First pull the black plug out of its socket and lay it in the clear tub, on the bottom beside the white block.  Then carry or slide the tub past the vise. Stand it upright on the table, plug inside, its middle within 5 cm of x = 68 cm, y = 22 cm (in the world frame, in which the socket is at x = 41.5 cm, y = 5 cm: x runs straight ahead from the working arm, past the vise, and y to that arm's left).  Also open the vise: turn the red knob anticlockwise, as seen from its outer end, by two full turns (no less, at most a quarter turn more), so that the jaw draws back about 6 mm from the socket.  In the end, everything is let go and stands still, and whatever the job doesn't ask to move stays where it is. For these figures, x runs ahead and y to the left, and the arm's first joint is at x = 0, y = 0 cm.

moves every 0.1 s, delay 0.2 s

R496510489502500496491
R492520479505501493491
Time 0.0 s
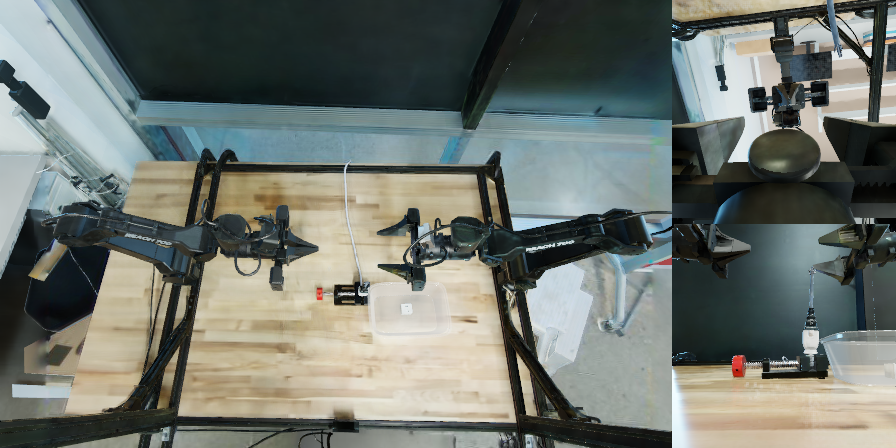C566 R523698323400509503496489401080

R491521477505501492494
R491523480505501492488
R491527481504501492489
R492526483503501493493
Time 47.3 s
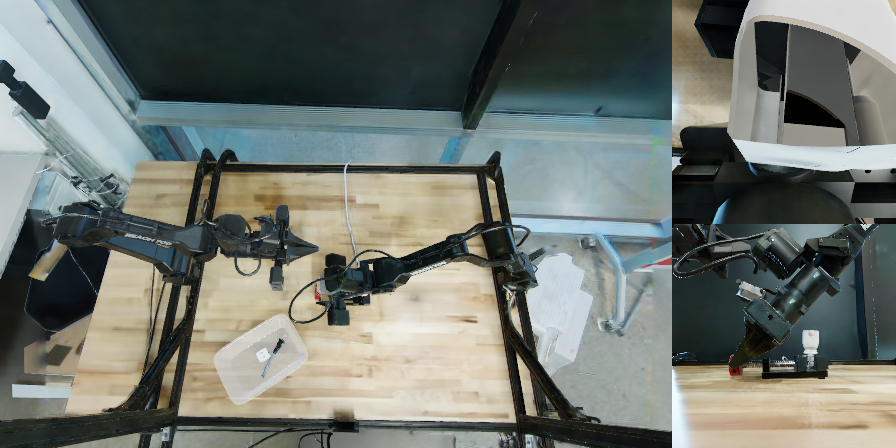C566 R486753310431573502517519403043

R500499500479521500488
R500500499464536500491
R500500499464536500492
R500500499464535501500
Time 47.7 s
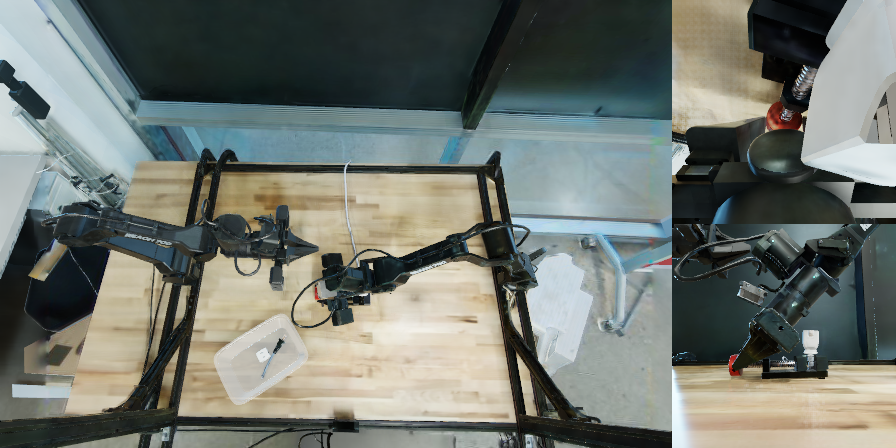C566 R486753311432573503504508400036

R500500499464535501500
R500501499492507500509
R500500499521479500508
R500500499537463499506
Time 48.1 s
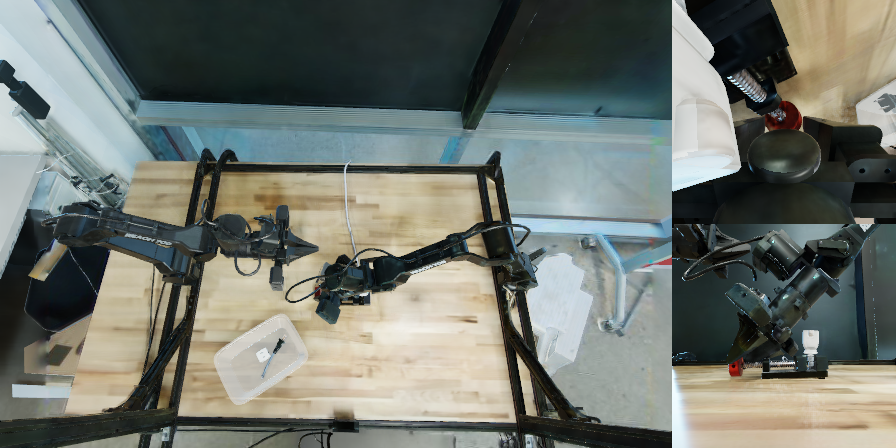C566 R487754310432573504463470412038

R500501500536464499500
R500500500535465500494
R501501500535465500494
R501501501521479500500
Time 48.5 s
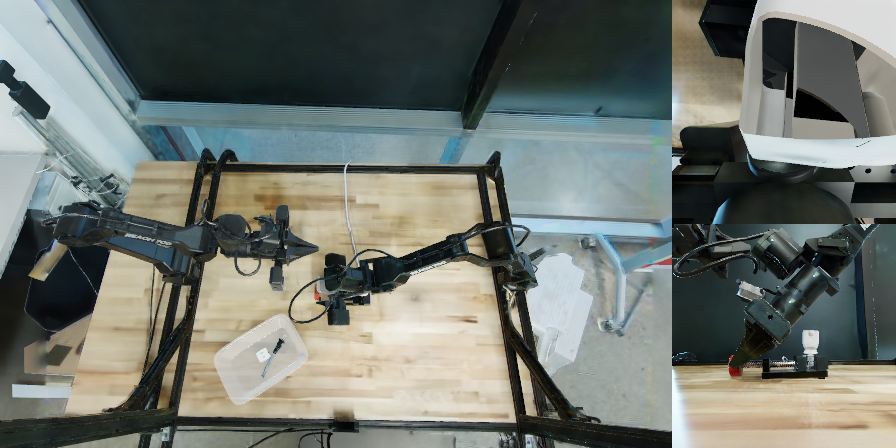C566 R486753310431573502517519403043

R500500500507493500500
hold
hold
hold
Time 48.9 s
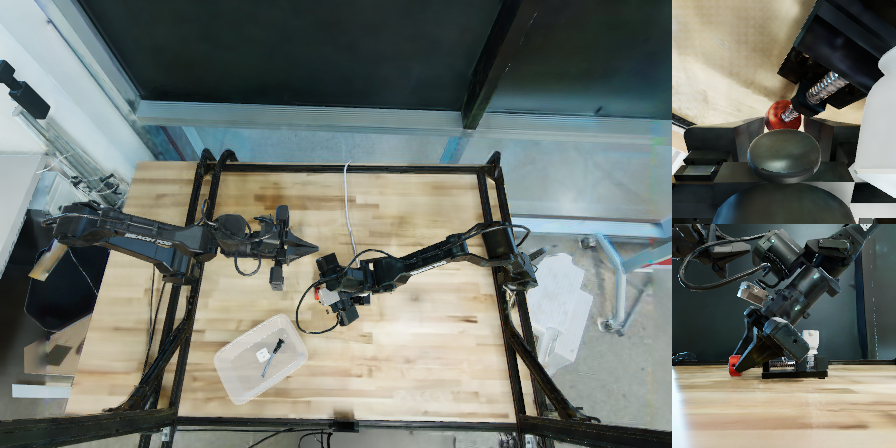C566 R486753311431572502534535413039

hold
R500500500486514500489
R500500500472528500489
R500501500464536500491
R500500500464536500492
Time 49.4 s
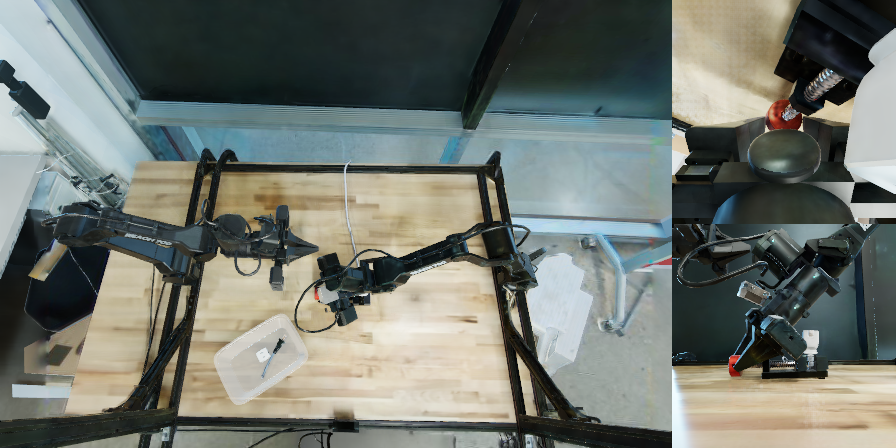C566 R486753311431572503517520403037

R501501500464536500500
R500501499464535500500
R500501499493507500509
R500500499521479500508
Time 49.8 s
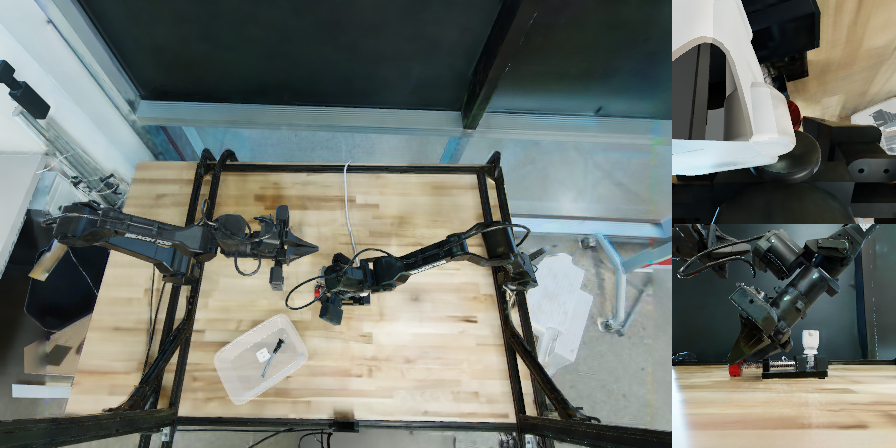C566 R486753311432573504467474410038

R500500499536463500506
R501501500536464499500
R500501501535465499495
R500500500536465500495
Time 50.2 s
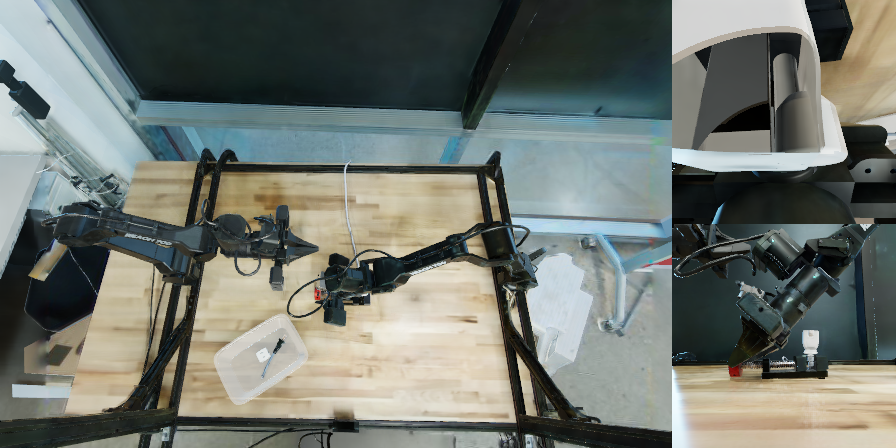C566 R486753310432573503504507400043

R500500501507493500486
R501501501479521500488
R500500500463536500492
R500501499464536500492
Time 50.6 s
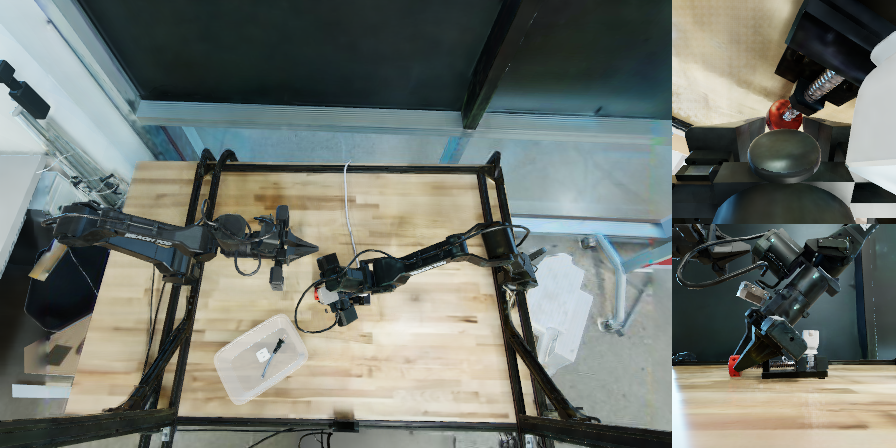C566 R486753311431573503517520403037

R500501500465536500500
R500500500464536500500
R500500499492507500509
R500500499521479500508
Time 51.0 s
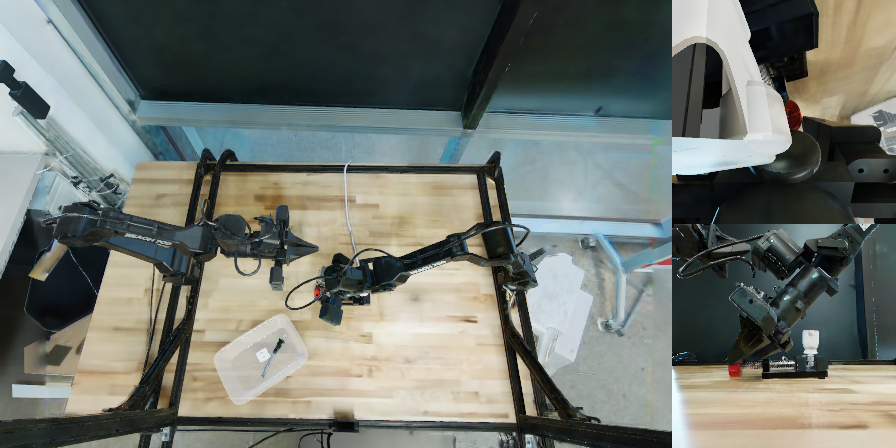C566 R486753310432574504467474409038

R500500499537463500507
R500500501536464500500
R500500501535465500494
R500501501535465500494
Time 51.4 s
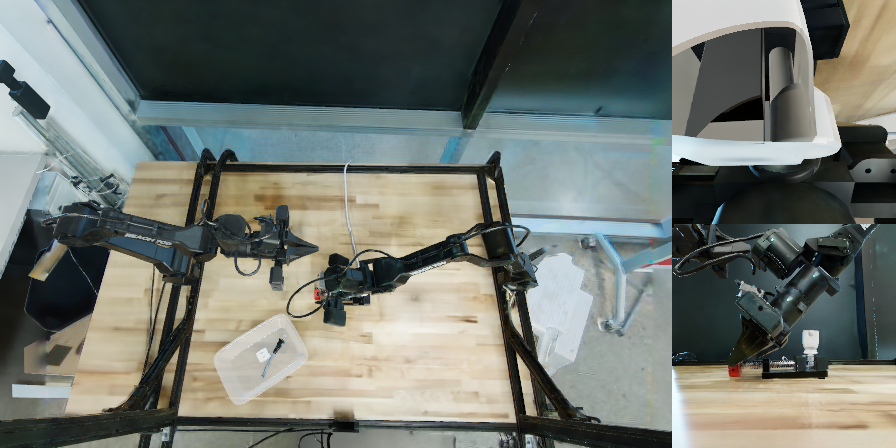C566 R486753310432573502504507400044

R501502500507493500485
R501501500479521500488
R500500500464536500491
R501501500464536499492
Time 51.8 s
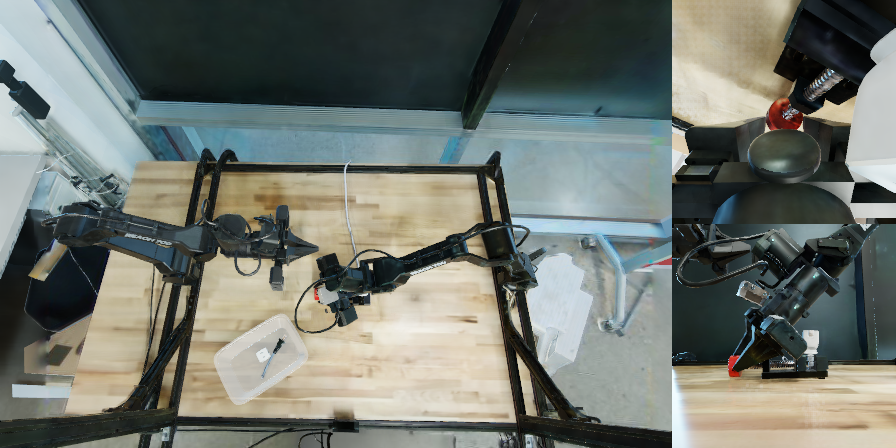C566 R486753310431572503517519403037

R500501501464536500495
R500501500464535500495
R500502500480520500512
R500501499494506500511
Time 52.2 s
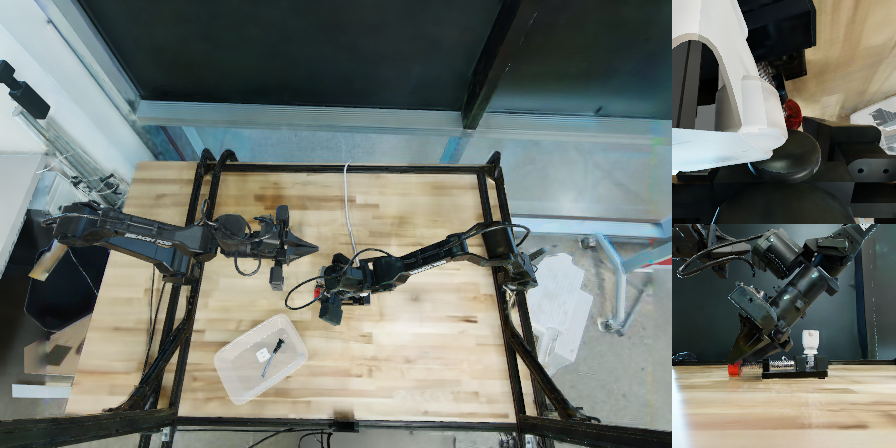C566 R486753310432573504467473410038

R501501499502498500509
hold
hold
hold
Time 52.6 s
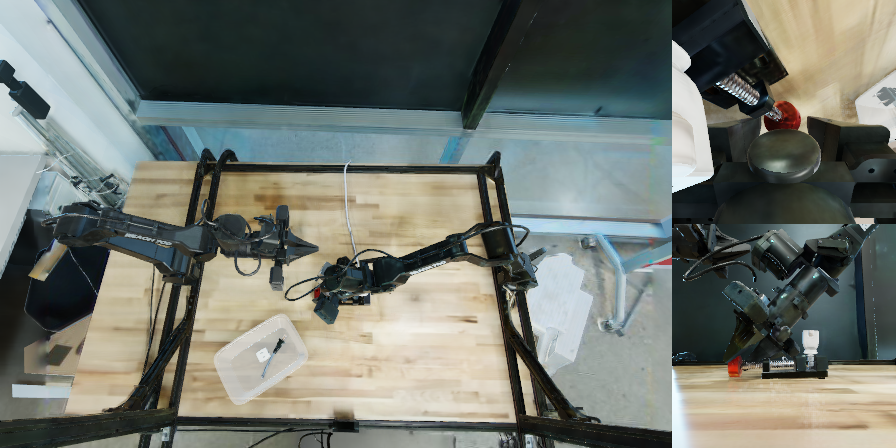C566 R486754310432573503462469413047

R506488500503497500500
R512476500507493500500
R518467500511489500507
R523465500512488499507
R524463501512488500507
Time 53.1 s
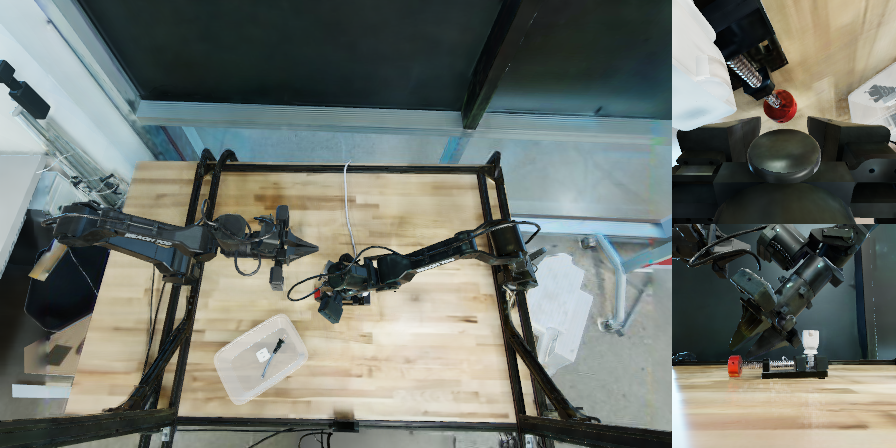C566 R490745310432573503470476408049

R524463500512488500500
R514478500507493500500
R505493500502498500500
hold
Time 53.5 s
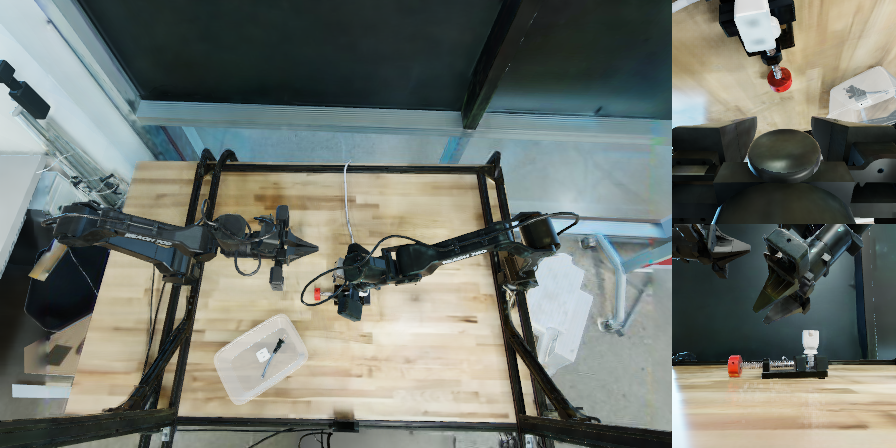C566 R498731309432573502486490401055

hold
hold
hold
hold
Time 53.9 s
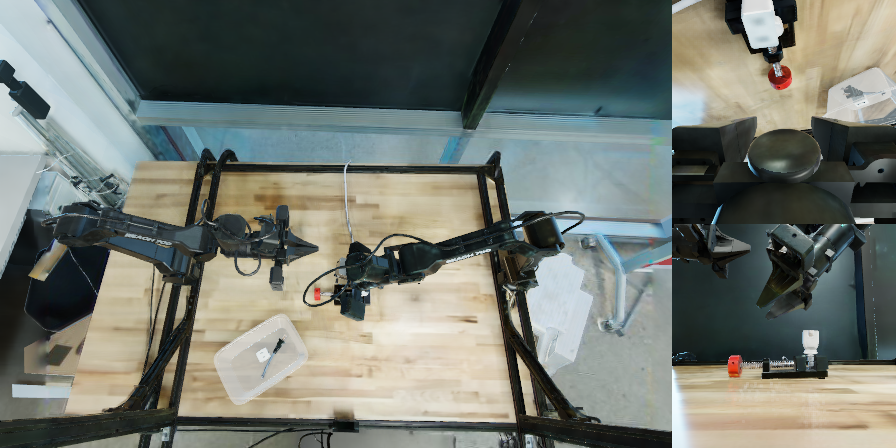C566 R498732310431573503485489402055

hold
hold
hold
hold
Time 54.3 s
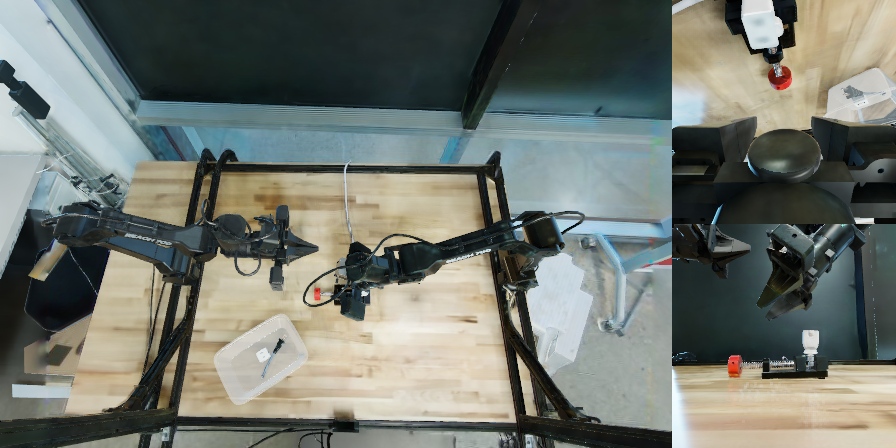C566 R498732310432573503485489402055

hold
hold
hold
hold
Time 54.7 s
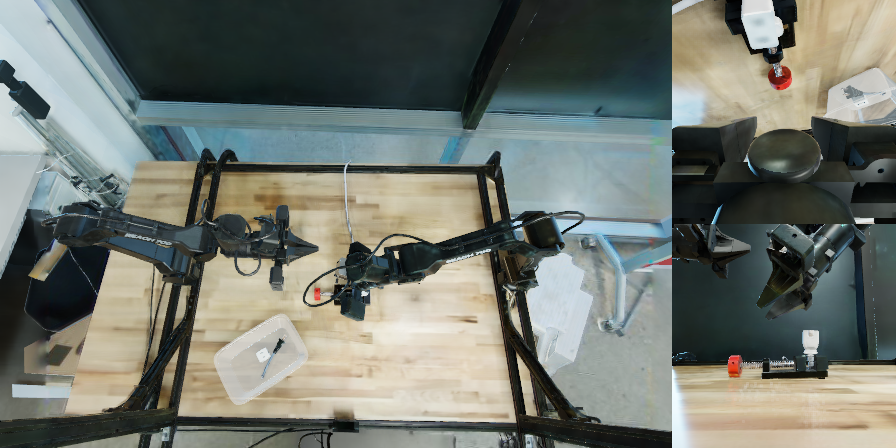C566 R498732310432573503485489402055

hold
hold
hold
hold
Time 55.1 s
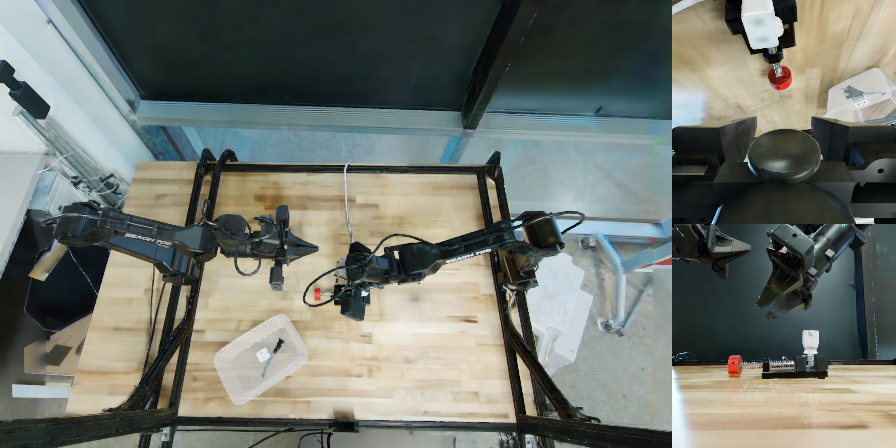C566 R498732310432573503485489402055

done
